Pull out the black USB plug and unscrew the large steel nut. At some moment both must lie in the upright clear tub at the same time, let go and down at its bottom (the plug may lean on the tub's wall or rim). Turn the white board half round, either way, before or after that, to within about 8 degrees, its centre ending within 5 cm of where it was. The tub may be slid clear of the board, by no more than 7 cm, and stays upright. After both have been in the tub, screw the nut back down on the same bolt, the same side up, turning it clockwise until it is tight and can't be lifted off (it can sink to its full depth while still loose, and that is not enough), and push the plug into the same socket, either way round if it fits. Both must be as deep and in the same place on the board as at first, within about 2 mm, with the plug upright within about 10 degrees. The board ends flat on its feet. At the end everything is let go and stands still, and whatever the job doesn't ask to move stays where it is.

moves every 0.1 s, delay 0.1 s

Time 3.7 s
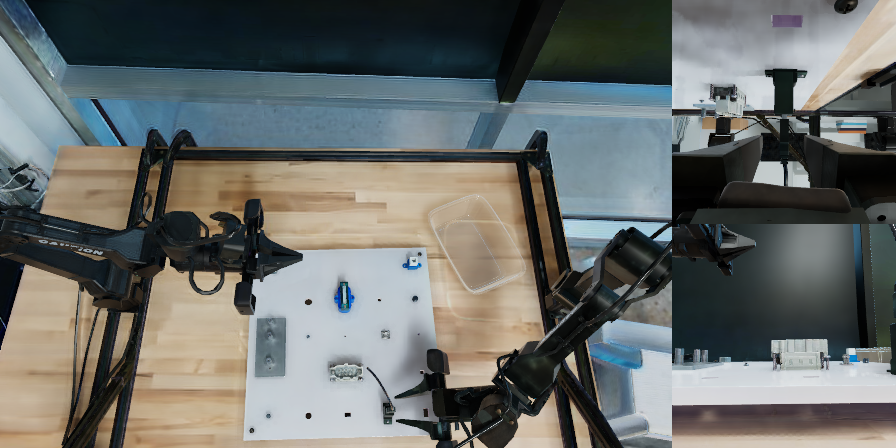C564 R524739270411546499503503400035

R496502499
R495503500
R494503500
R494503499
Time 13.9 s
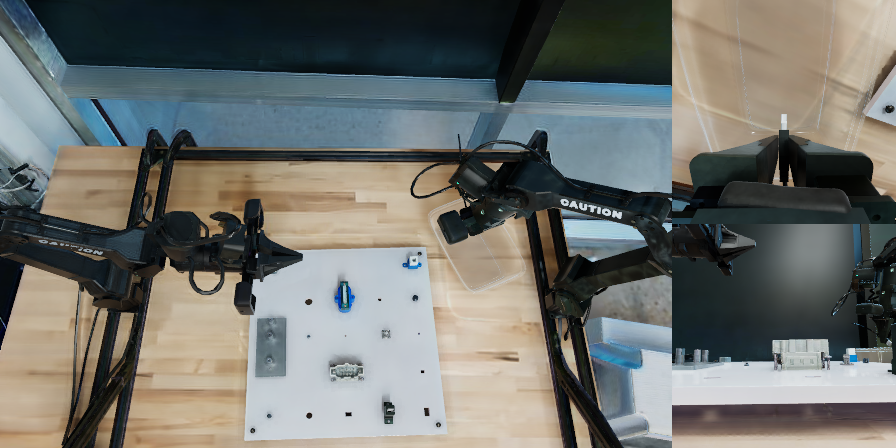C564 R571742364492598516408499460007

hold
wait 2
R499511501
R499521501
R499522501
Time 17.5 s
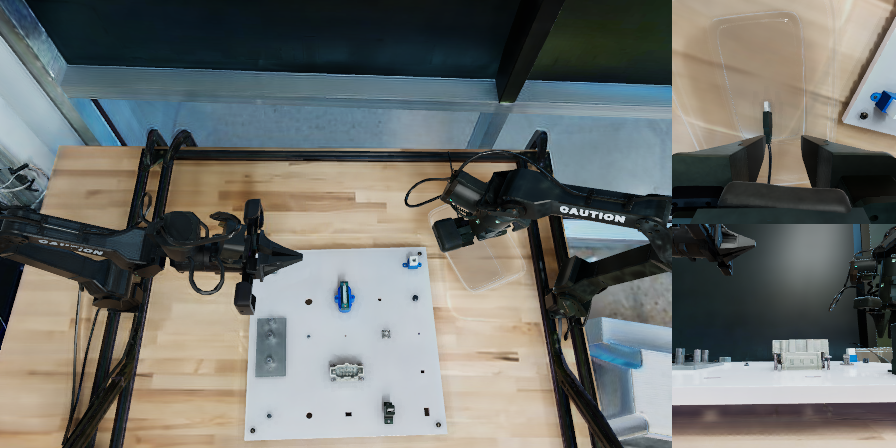C564 R565739354494599515403498475032

R485499484498512501505
R480499479497515500505
R482498481497512501500
R483499481497512501500
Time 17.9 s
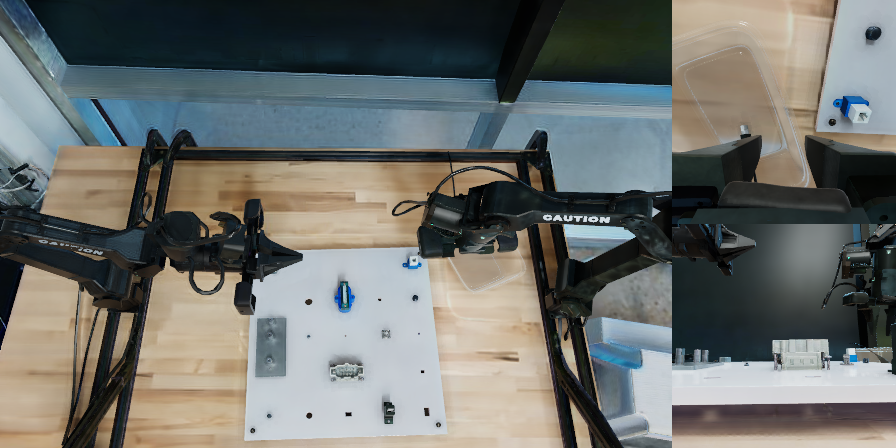C564 R558738347496599513400497493036

R479499477497515501500
R482499481498513501500
R483499481497513501507
R478498477497514501507
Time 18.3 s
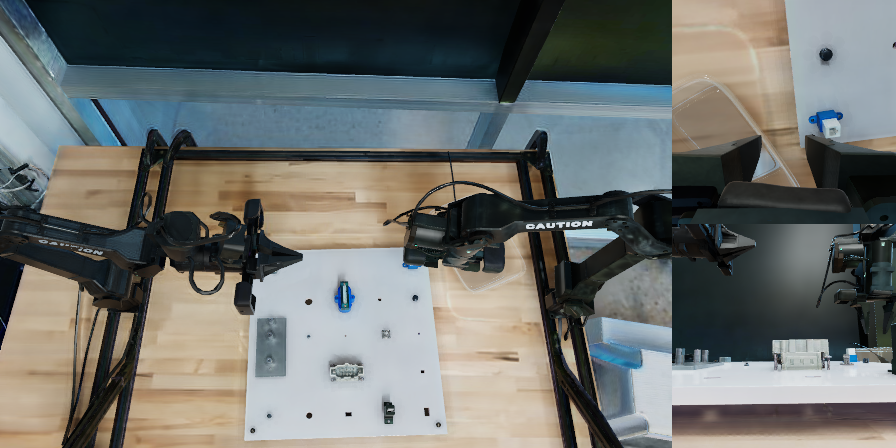C564 R551738340498599511400497509039

R483499480497512501505
R483499481497512501505
R479499478497515501500
R482499480498513501500
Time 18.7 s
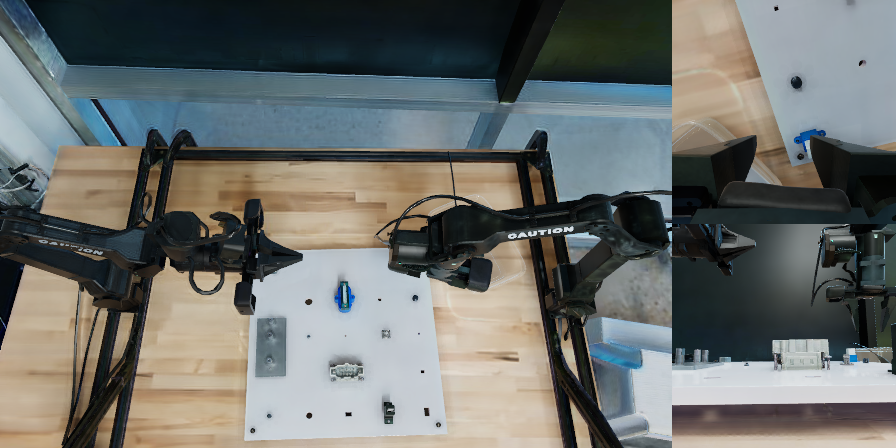C564 R543738331498600508404496529047

R483500481498513500500
R479499477497515500500
R483499481497512501500
R483499481497512501507
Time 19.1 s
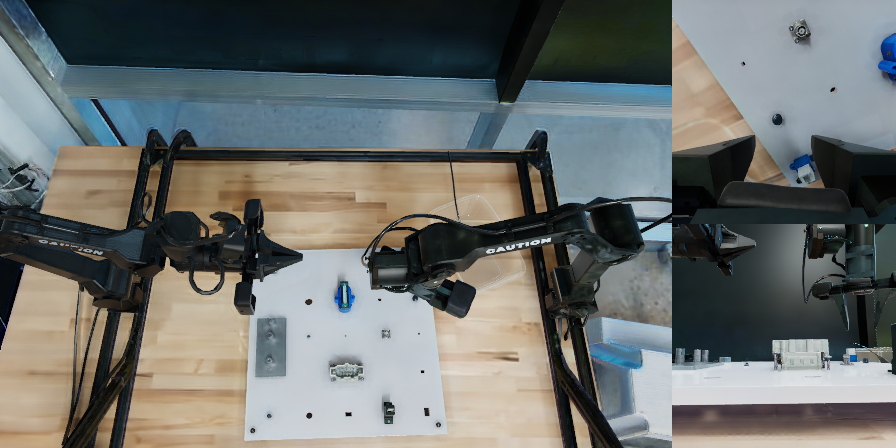C564 R536738323499600505412497547047

R479499477497515501507
R483498480497512501505
R483499481497513501505
R478499477497515501500
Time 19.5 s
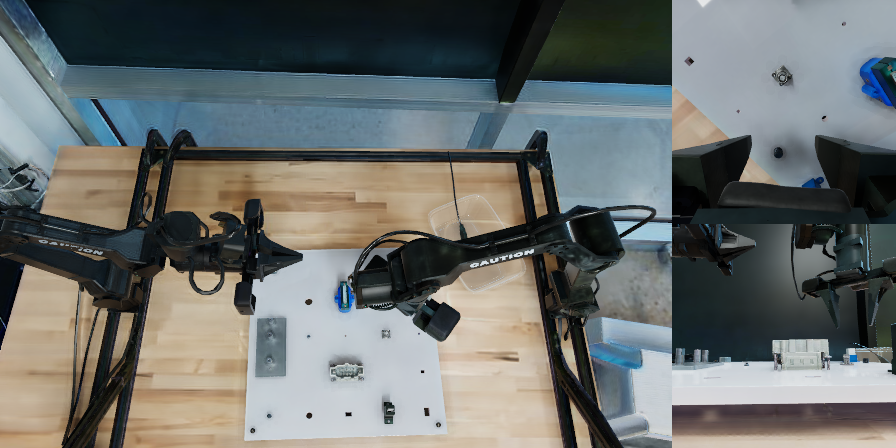C564 R529737317498600502420497560055

R482499481497512501500
R482499481497512501500
R478500478497516501500
R484501481497513500500
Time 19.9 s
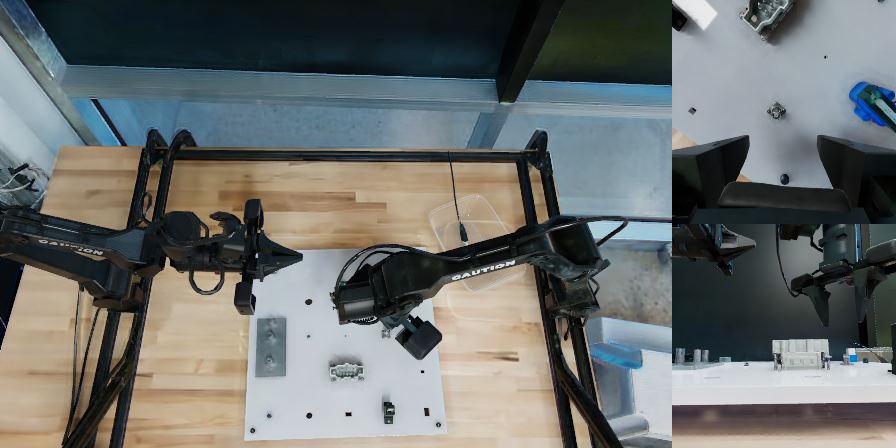C564 R520738308497600500435498576057

R485502482498506500505
R480504478499503500505
R477505474
R485503484500503500500
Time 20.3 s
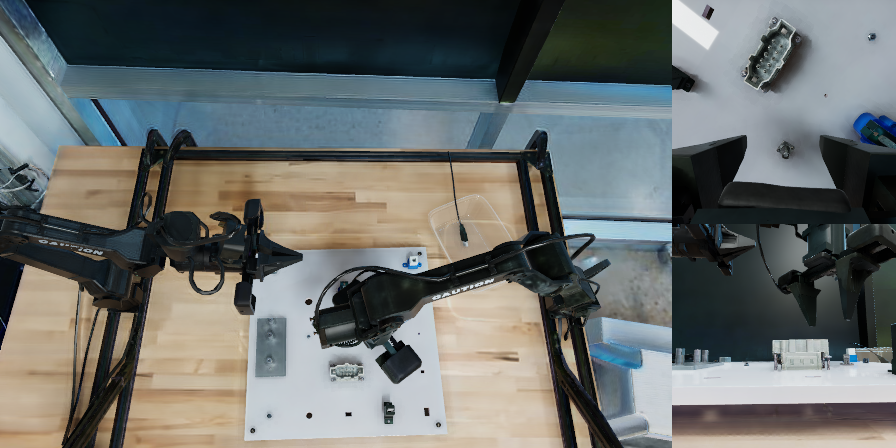C564 R513739299497600498441500581062

R488503488
R488504487
R488504487
R490503489
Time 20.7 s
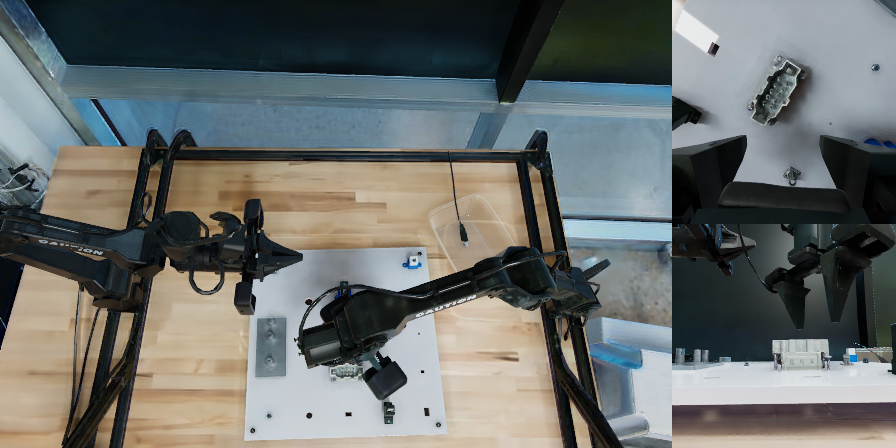C564 R508741295497600498442500581062

R492502492
R494502493
R495502495
R496501495
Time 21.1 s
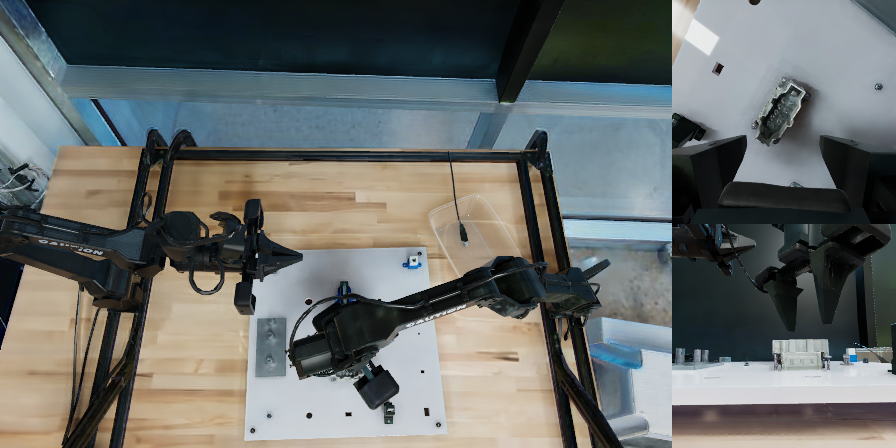C564 R505742292498600498442500581062

R496501495
R496501495
R495501496
R497501497
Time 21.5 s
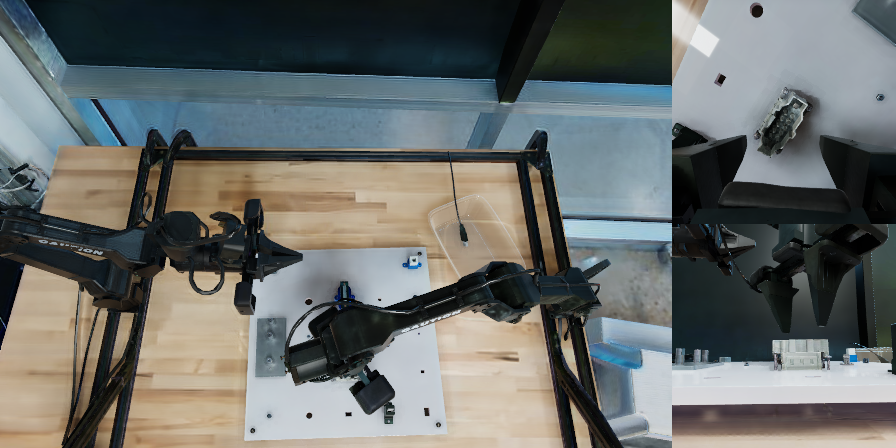C564 R504743291498600499442500581062

hold
hold
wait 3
R500508500
R499515498
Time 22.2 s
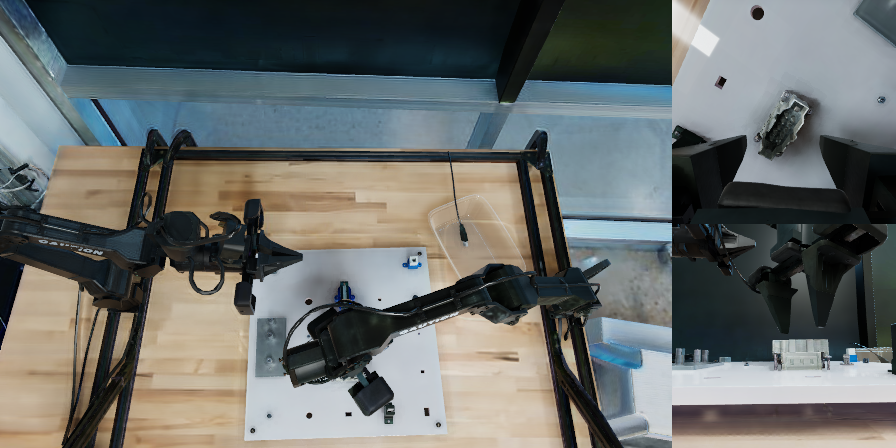C564 R504744290498600499442500581062

R499517499499500500500
R499508500
R500507500
R499506500
